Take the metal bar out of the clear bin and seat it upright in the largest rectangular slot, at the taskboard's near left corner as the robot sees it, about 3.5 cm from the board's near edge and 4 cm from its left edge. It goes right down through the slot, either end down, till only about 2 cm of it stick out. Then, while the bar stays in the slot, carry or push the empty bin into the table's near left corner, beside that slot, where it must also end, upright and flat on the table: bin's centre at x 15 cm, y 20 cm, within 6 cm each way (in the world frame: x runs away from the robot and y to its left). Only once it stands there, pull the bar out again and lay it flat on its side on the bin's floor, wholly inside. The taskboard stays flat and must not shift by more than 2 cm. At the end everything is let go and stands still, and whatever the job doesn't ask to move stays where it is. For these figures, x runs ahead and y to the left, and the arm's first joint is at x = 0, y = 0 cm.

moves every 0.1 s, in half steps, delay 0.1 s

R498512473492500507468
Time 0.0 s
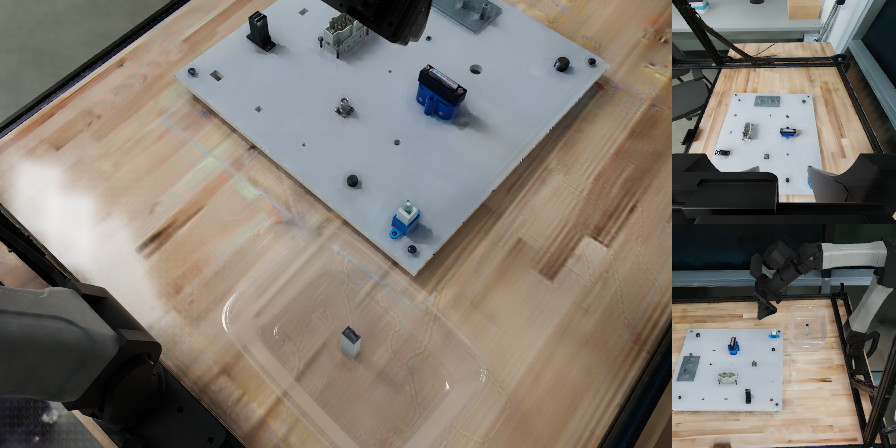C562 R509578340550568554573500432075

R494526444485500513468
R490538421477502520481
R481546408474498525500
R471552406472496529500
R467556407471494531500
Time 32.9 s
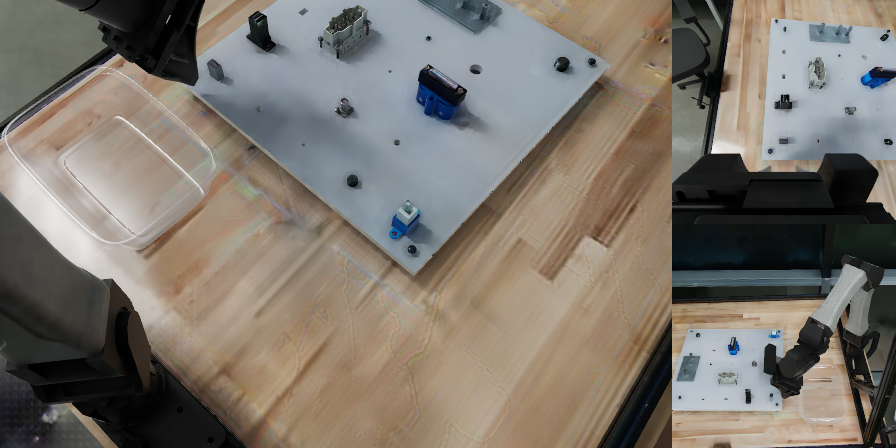C562 R457618362543581539573494432037

R525482526523502490500
R524484521521502490500
R524484521521502490500
R524482521521502490500
R521478521519502491500
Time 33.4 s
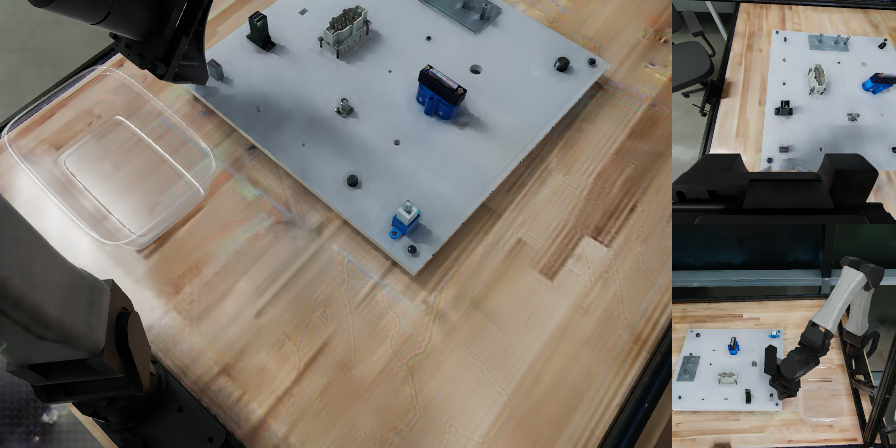C562 R459621363546577544573495432037

R517472520516502494500
R514468519514502495500
R512468516513504497500
R512470514513504497500
R512470514513504497500
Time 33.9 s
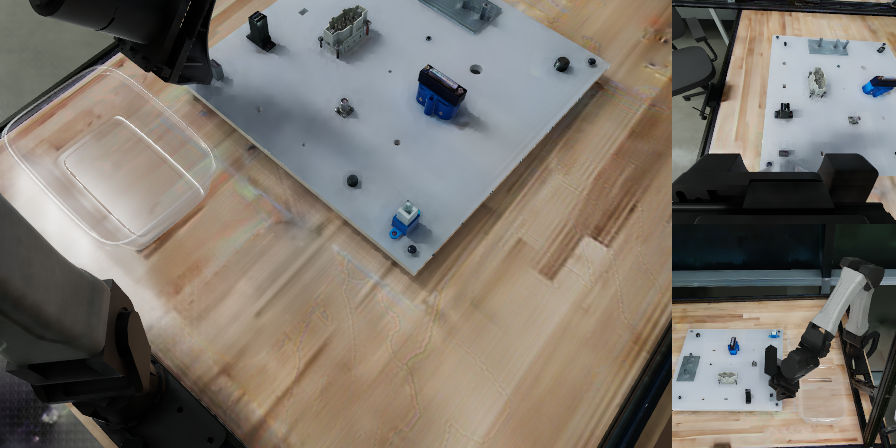C562 R460621364548575546573495432037

R511474512511502498500
R508482509507502499500
R504494505
hold
hold
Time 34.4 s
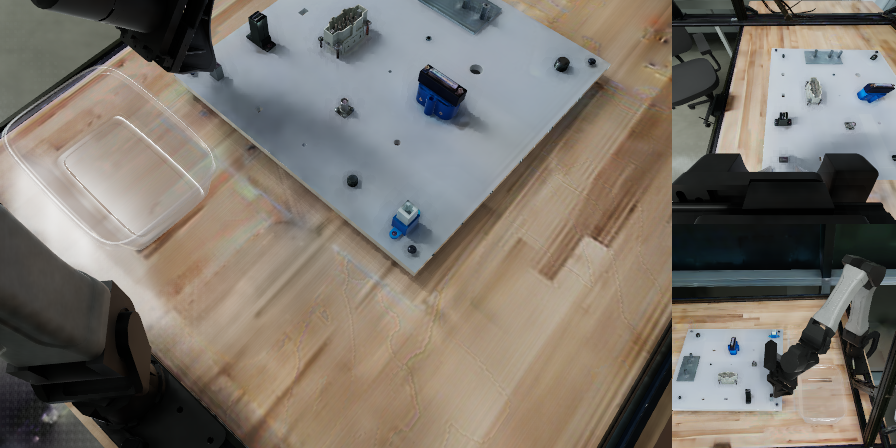C562 R461618366549572549572499430037

hold
R504514505
R508524509
R509532511
R507540508
R503540503
R501538502
R501536502
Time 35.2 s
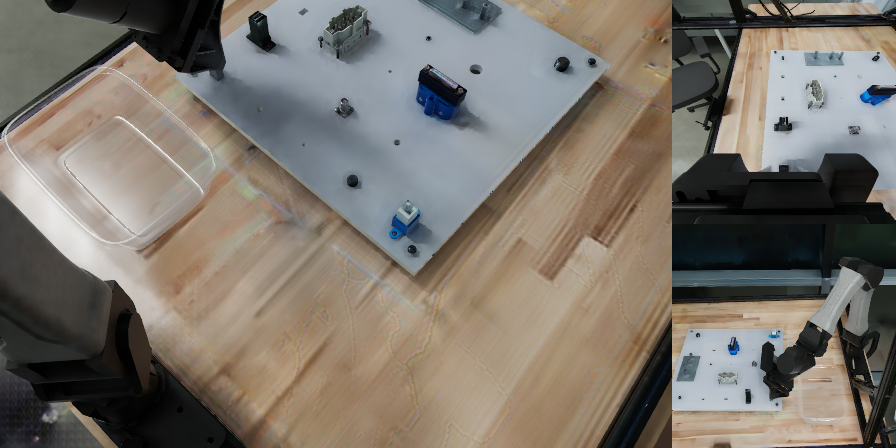C562 R464620369550570550571499430037

R501538502
R502540499494498502500
R497534497494498502500
R496528495494498502500
R495524494495496504500
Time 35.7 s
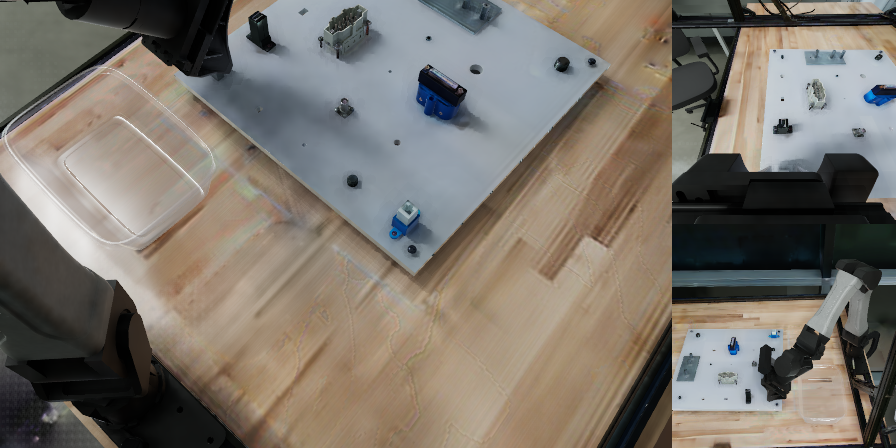C562 R465623370551570550571499430037

R493524492495496504500
R495524491493498504500
R492522491493498504500
R493520492493498504500
R495514494
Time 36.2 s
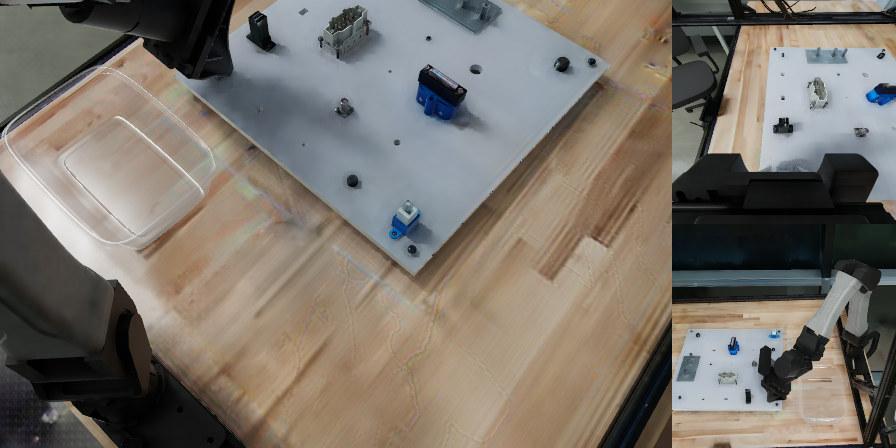C562 R465624370550570550571499430037

R496508495
R498506494
R500504494
R500502494
R500502494
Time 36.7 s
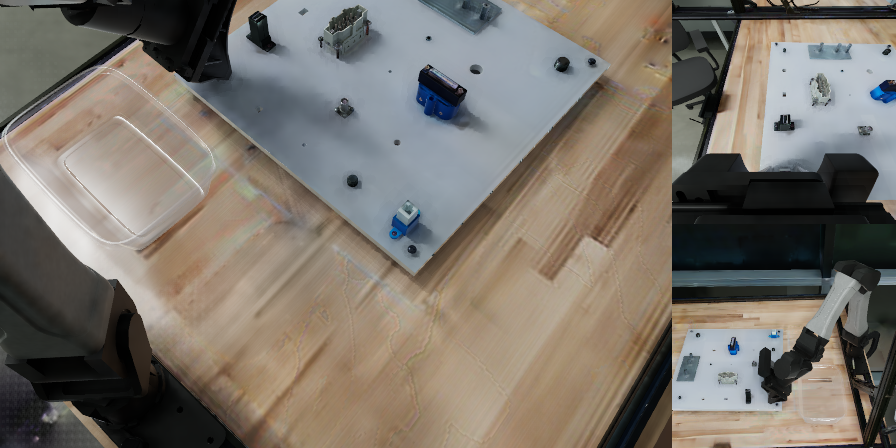C562 R464625370549572550572499431037

hold
hold
hold
hold
R501500502502500499495
R501500502502500499495
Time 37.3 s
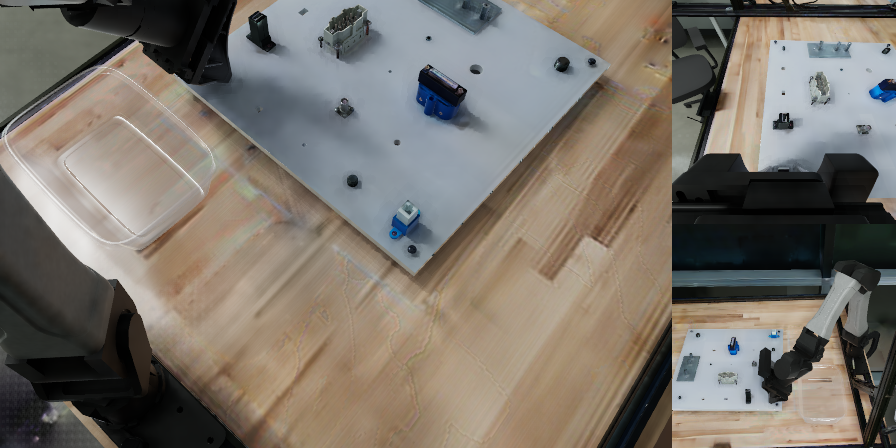C562 R464626369549572549572498431035

R501498502503500500493
R501496504503500500493
R500496506503500500495
R500496503503500500493
R500496503503500500493
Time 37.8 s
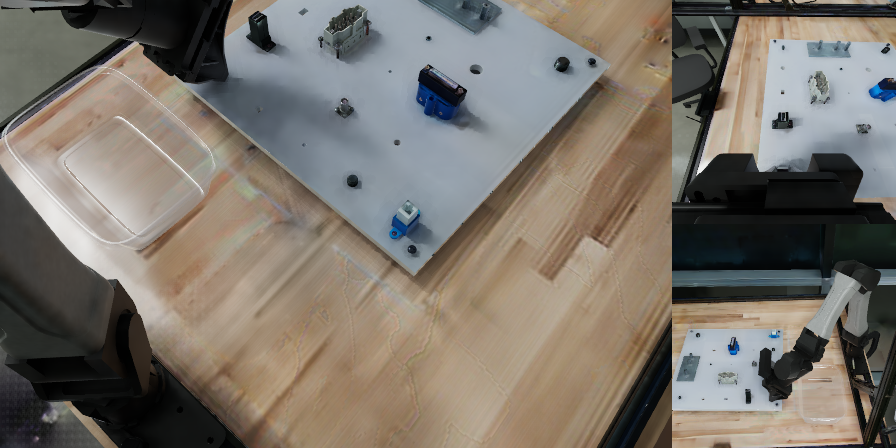C562 R464626369549572548572498431020

R500496503503500500493
R501496502502500499495
R501496502502500499495
R501496502502500499495
R505486506502500499507
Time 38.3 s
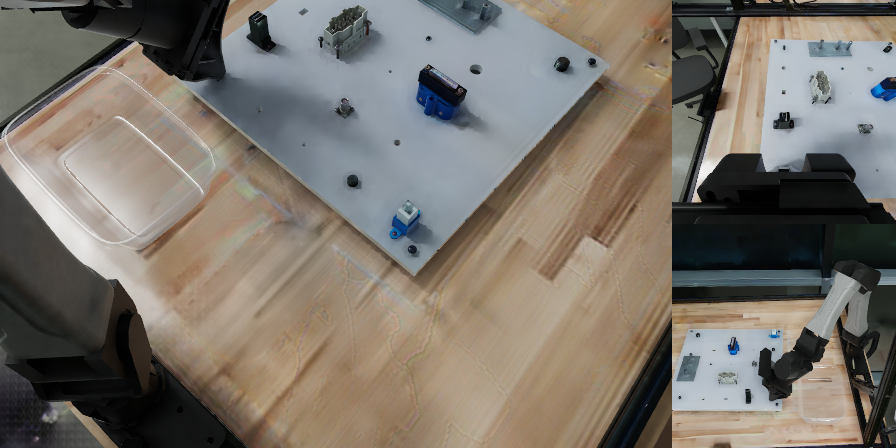C562 R464626369549572549572499431014

R508474512
R508456512
R508438512
R504420507499496498500
R501410504497492500500
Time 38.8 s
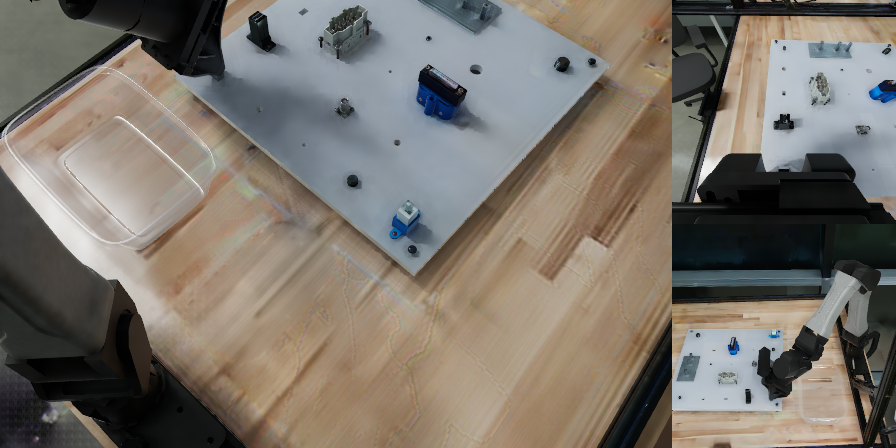C562 R464624369548573548572498431014

R493406495489482502500
R486412483480472504500
R473430466471462507500
R464448449465458509500
R453472434463454509500
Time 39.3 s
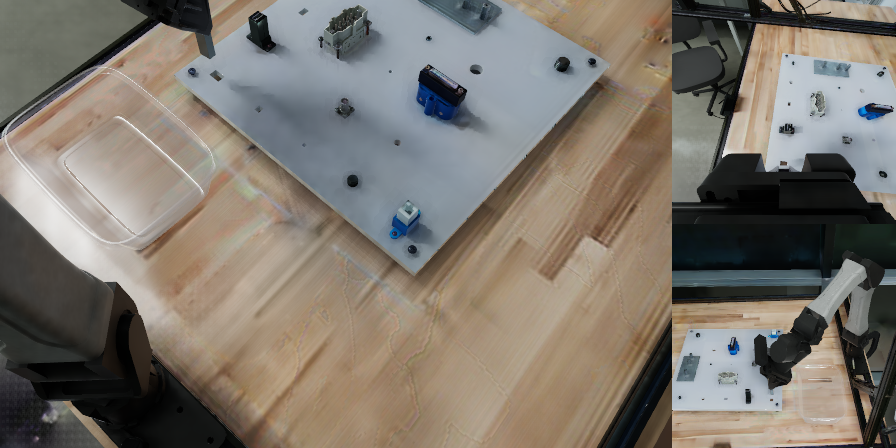C562 R463609369542577548580494440014

R447486427461454510500
R443490425463454509500
R437490428464452510500
R435486432467452510500
R438484432468452512500
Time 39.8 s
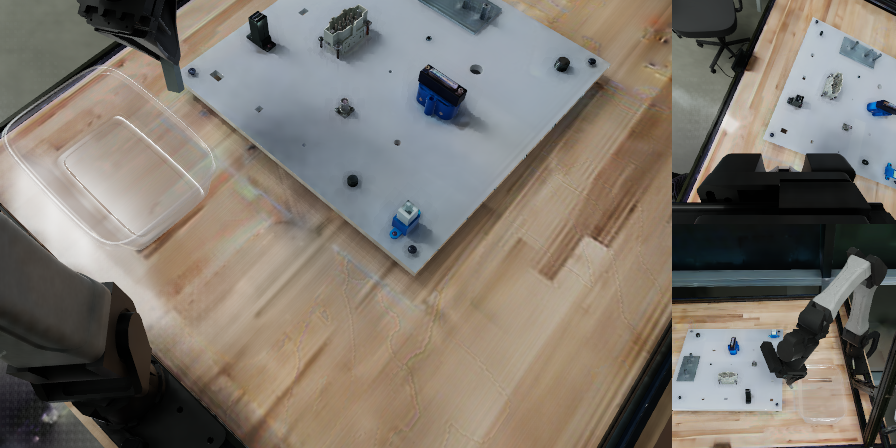C562 R455609356527589537593486465014

R441484435469454513500
R441484435469454513500
R446496441471454512500
R450506448470454511500
R459528459470454511500
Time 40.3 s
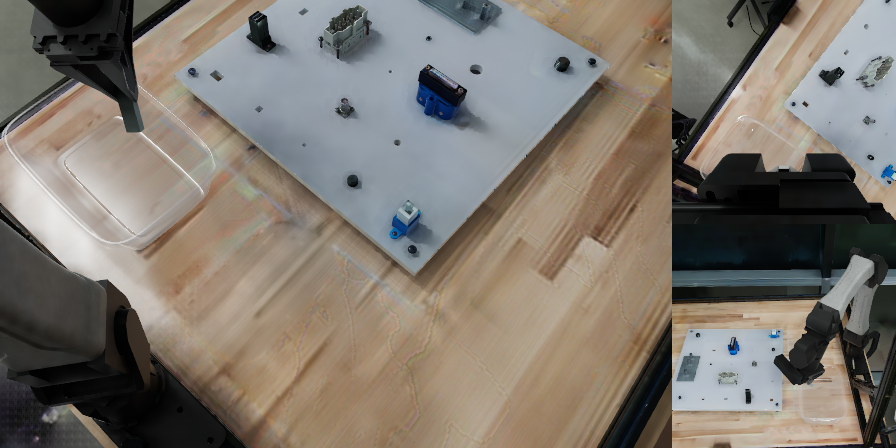C562 R445610344514596523599488493014

R466548464467454510500
R471566467464456510500
R473572466464456510500
R475566477472462511500
R475556487482470510500
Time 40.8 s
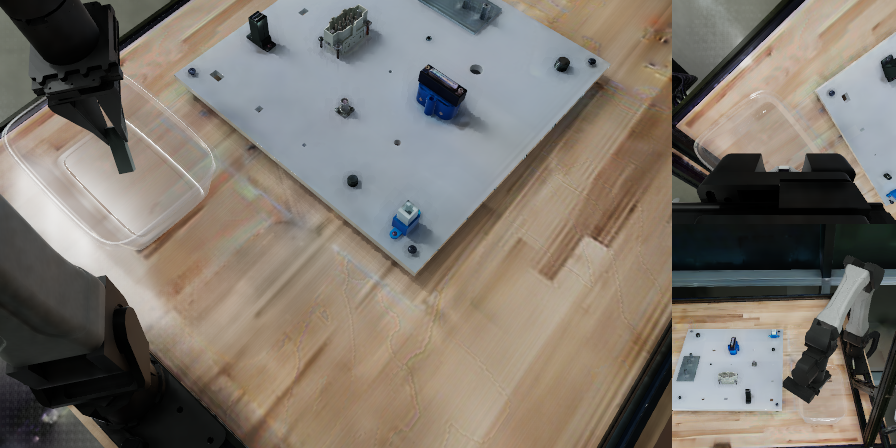C562 R441620337506600504598493520014

R480538496491480508500
R483532504495486507500
R485528508498490507500
R487526506498494504500
R487524506498496504500
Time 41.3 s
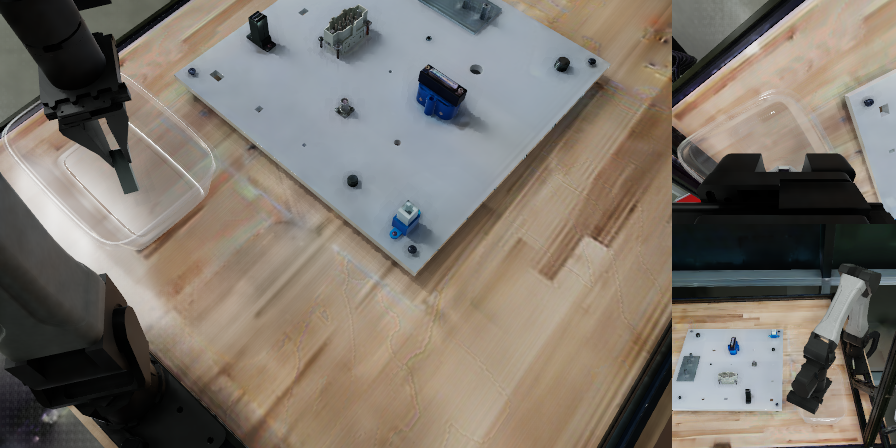C562 R440627336503600499596497529014

R487522509
R485524510
R485528513
R486528512
R485526510
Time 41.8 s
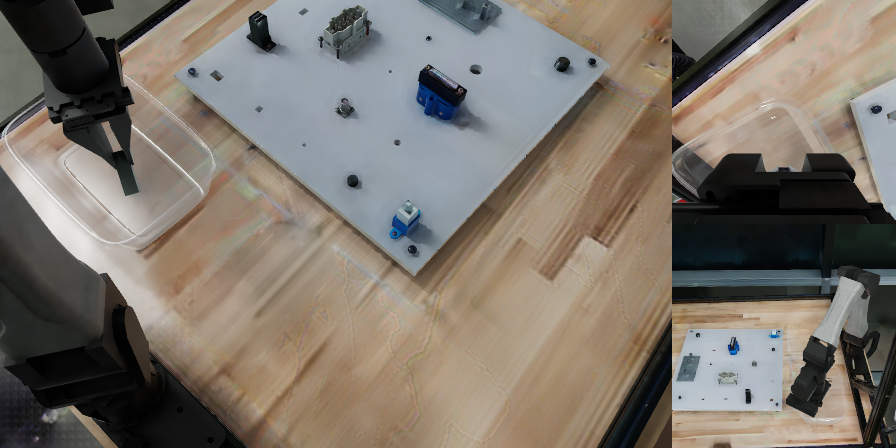C562 R439630338503600500595497530014

R488520508
R488514505
R488512505
R490510504
R490510504
R490510504
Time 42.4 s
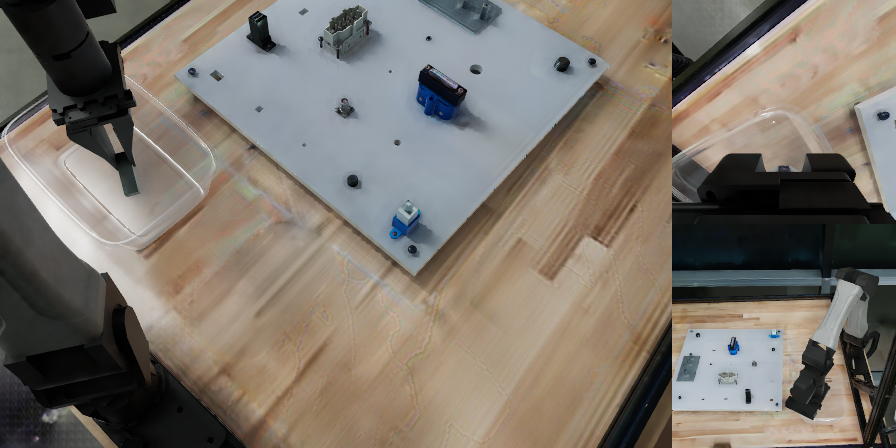C562 R439631338503600499595498530014

R490508504
R491504502
R493500501
R494496502
R494496502
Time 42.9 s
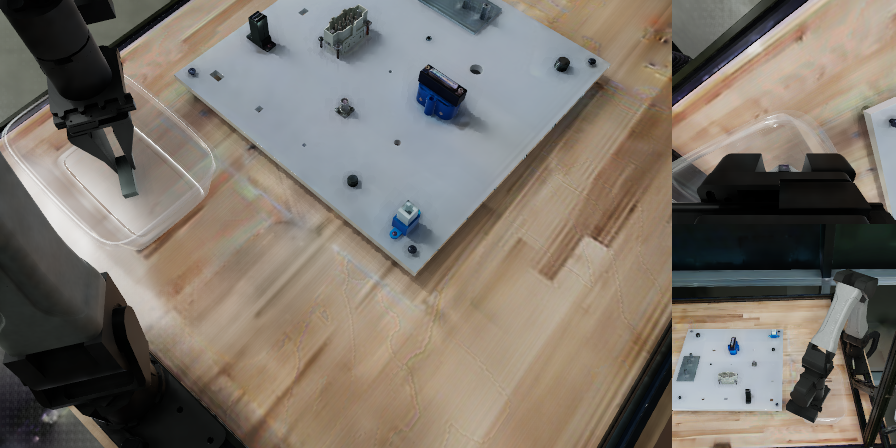C562 R438633338502600498595498531014

R497496503
R500496503
R501496504
R503496503
R503496503
hold
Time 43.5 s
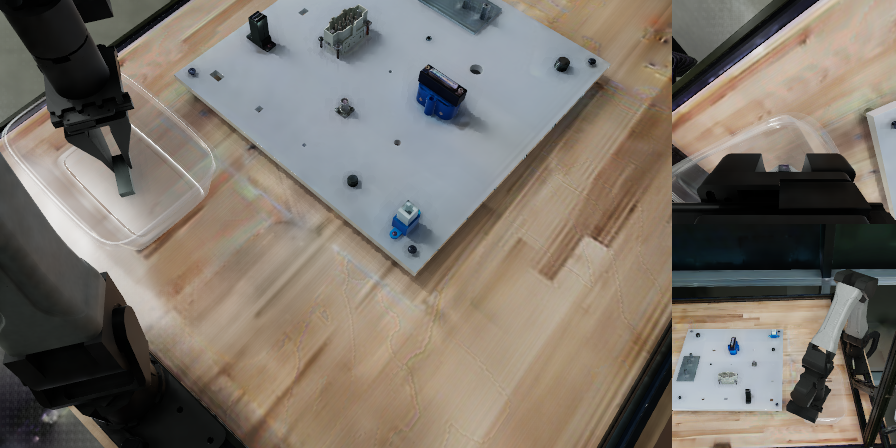C562 R437633339501600498595500531014

hold
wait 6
R502498499500500500514
R502498499500500500514
R502498499500500500510
hold
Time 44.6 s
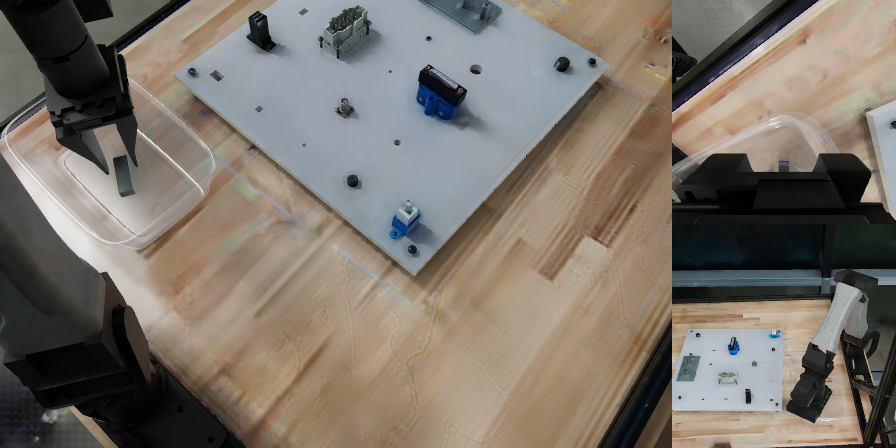C562 R437633339501600498595500531030

hold
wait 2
R498480501
R498462501
R498432501
R500412500
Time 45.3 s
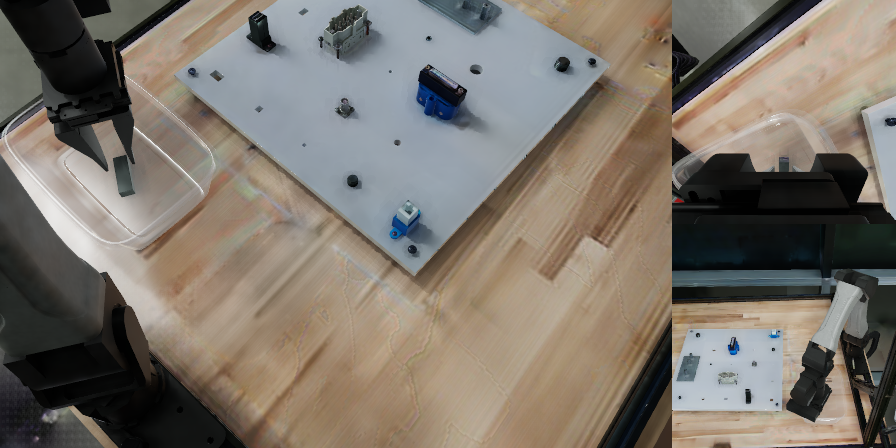C562 R437630339501600498595500531028

R502398493
R504394486
R506430479492500497500
R506466476489500496500
R506494473489500496500
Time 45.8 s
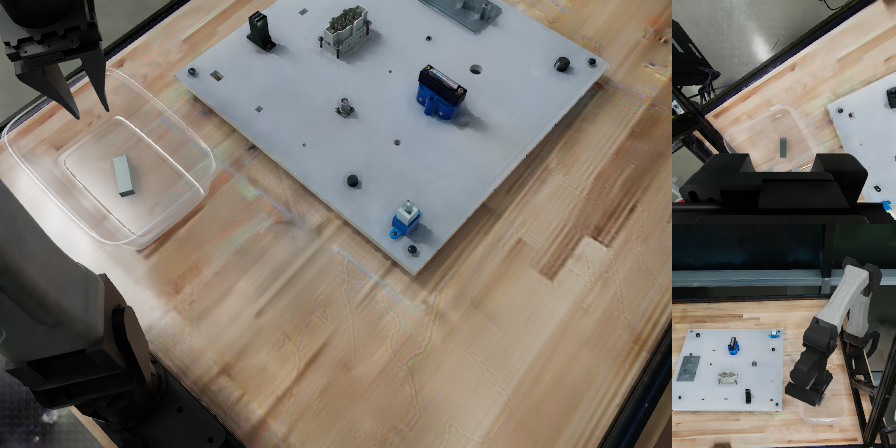C562 R437612342500600503595499531028

R506504479490500498500
R504504489493500498500
R503504492
R502506493
R502506496
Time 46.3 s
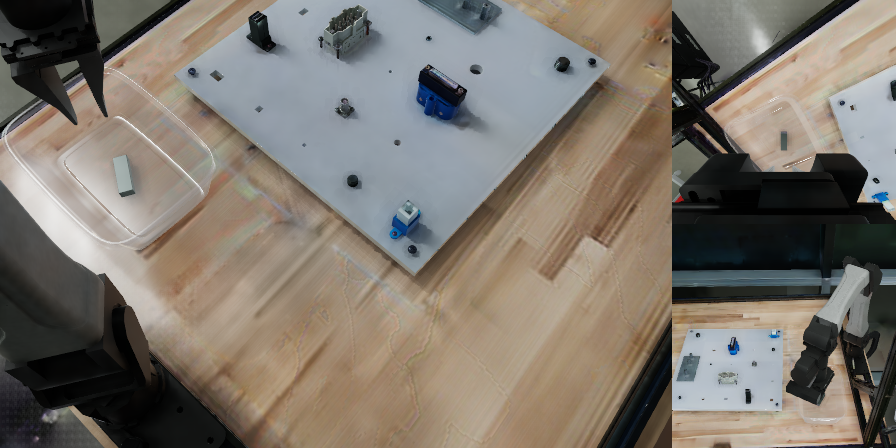C562 R437611339501600499595499531028

R502506499
R502506499
R502506499
R500506497
R500506497
R499504498
R500504500
hold
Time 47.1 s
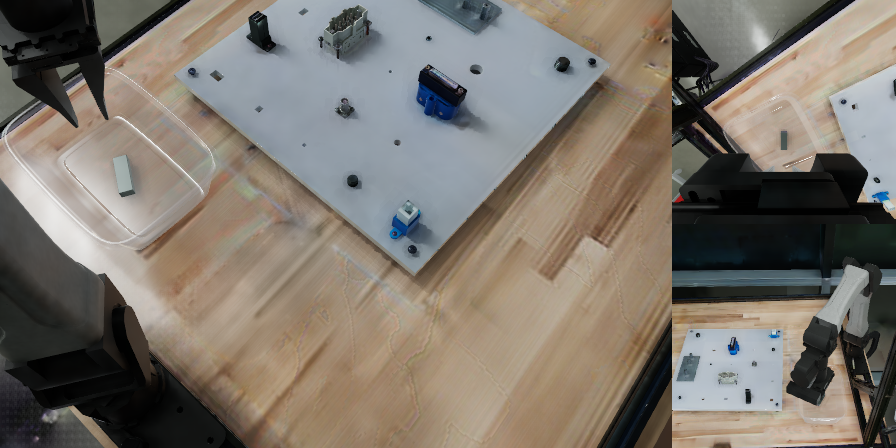C562 R437611339501600498595500531028

hold
hold
hold
hold
hold
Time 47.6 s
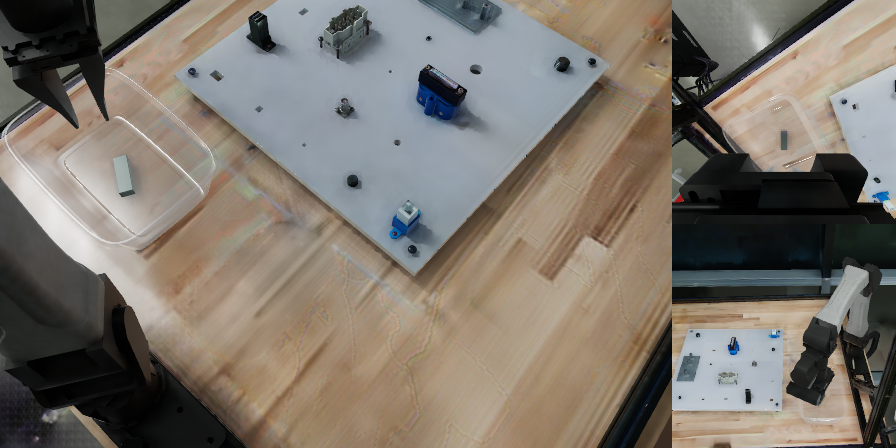C562 R437611339501600498595500531028

hold
hold
hold
hold
hold
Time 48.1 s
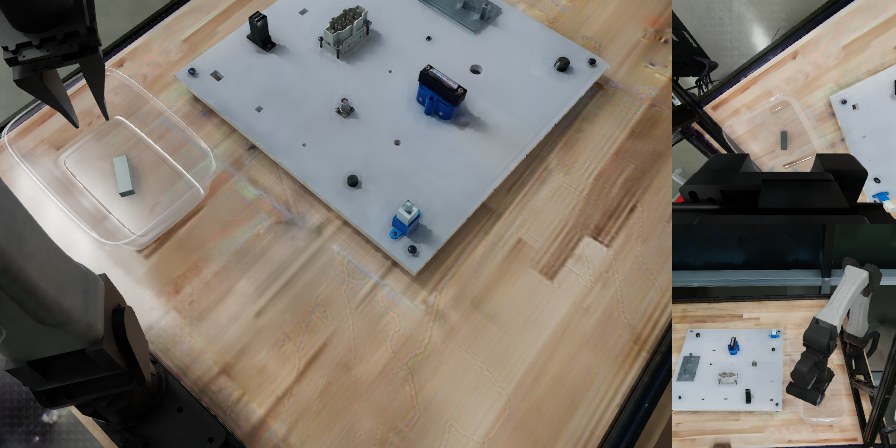C562 R437611339501600498595500531028

hold
hold
hold
hold
hold
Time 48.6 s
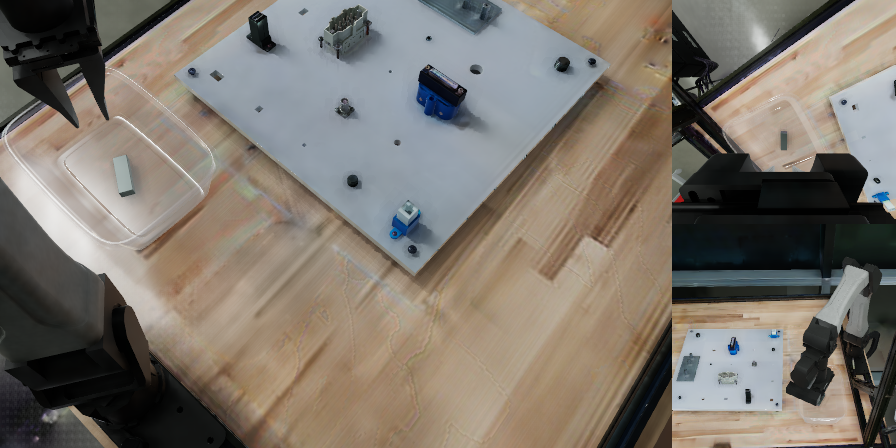C562 R437611339501600498595499531028

done
